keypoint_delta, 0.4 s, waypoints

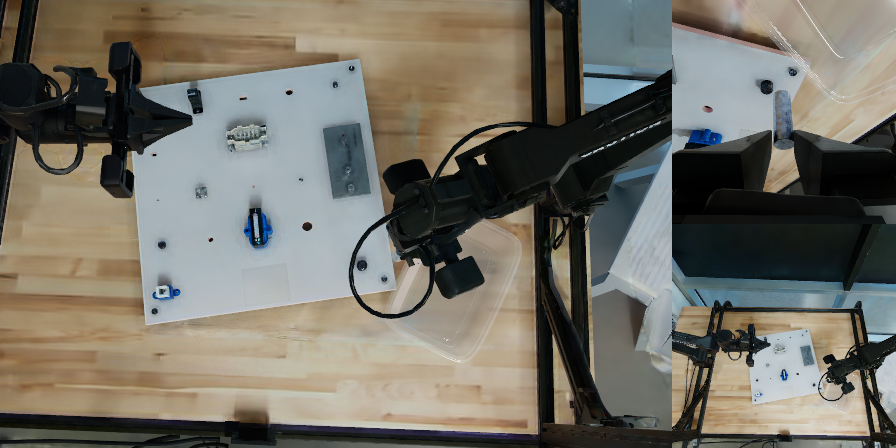R 92 996 212, -45 87 -21, 42 0 -91, 16. Camera 1142, 0 97 24, 100 0 0

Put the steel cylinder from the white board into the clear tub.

R567540479515500465509500498
